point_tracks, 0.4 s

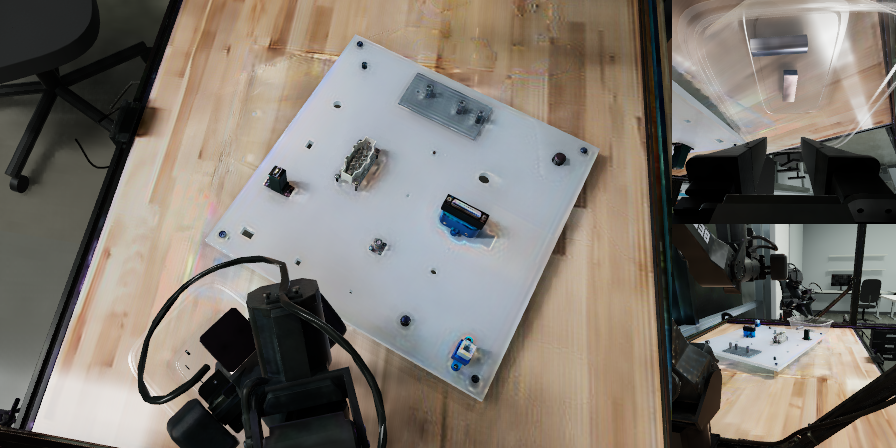R -105 140 615, -48 -7 87, -69 65 -32, 34. Camera 708, 1 -40 -92
0: (281.8, 393.0, 0.510)
1: (255.4, 337.7, 0.624)
2: (217.8, 374.3, 0.606)

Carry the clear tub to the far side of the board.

0: (331.1, 387.0, 0.516)
1: (286.6, 334.2, 0.626)
2: (250.0, 371.2, 0.604)
